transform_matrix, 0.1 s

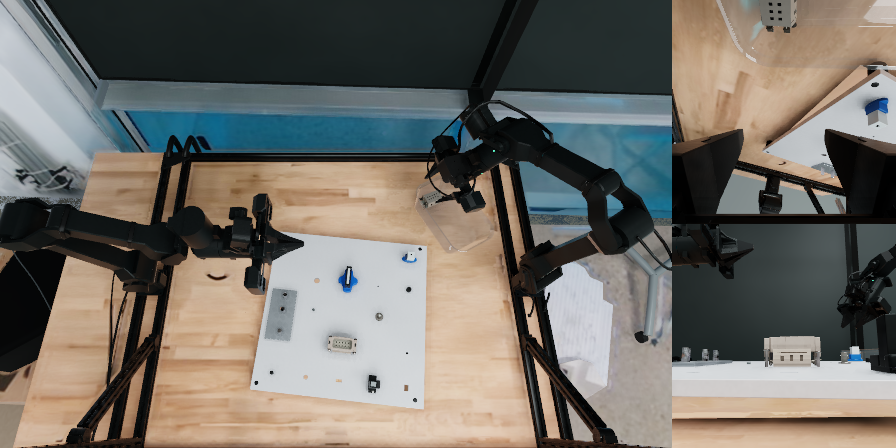R 236 -195 147, 59 9 -80, -36 92 -16, 60. Camera 465 310 1033, 1 -42 -91, -100 -1 0
matrix: -0.718 -0.365 0.593 0.236 -0.388 0.917 0.094 -0.195 -0.578 -0.163 -0.800 0.147; gripper: 0.060

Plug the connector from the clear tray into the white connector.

matrix: -0.766 -0.418 0.489 0.224 -0.441 0.895 0.074 -0.211 -0.468 -0.158 -0.869 0.128
